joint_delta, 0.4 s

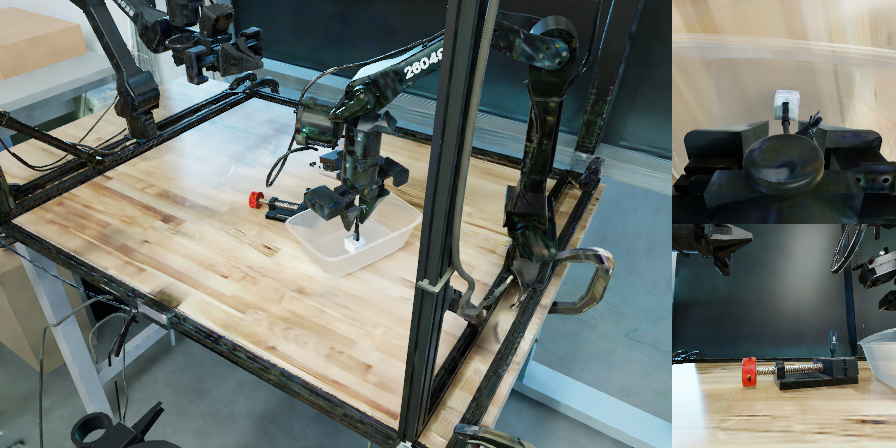R joints 16 95 61 -52 3 32, 283 75 58, 8 -2 -100, 28 96 0, 28. Camera -108 737 601, 44 -68 -58, -84 -55 0

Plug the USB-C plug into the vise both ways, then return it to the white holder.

R504505475530500500499
